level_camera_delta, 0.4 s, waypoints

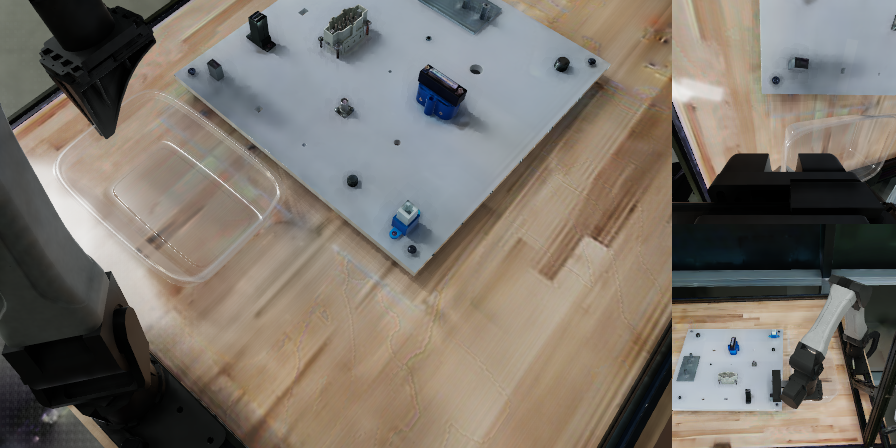R -259 478 365, 20 97 -16, 74 -26 -62, 6. Camera 535, 0 89 45, 100 0 0

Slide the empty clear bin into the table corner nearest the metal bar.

R455503526500505501494
